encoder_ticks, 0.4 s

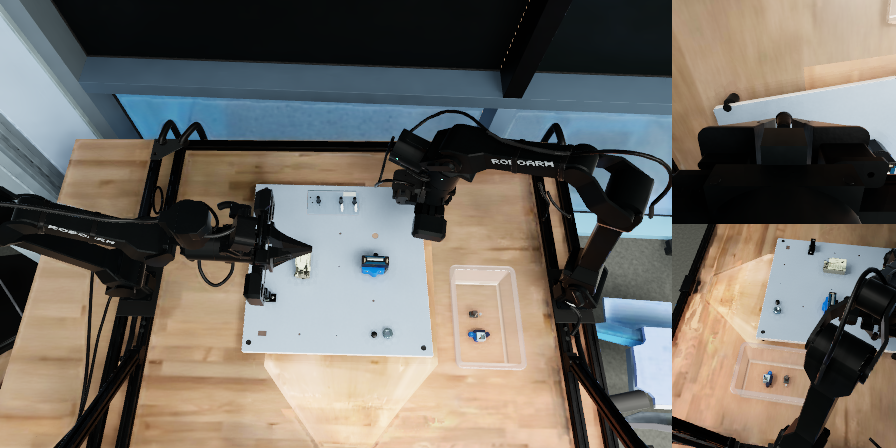R joints -27 103 77 -60 -1 -19, 306 -154 92, 9 -2 -100, 15 99 0, 14. Camera 472 302 1004, 2 -42 -91, -100 -3 -1
1737,3216,2923,1371,2032,1833,14

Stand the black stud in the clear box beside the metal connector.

1810,3080,2777,1380,2035,1874,0
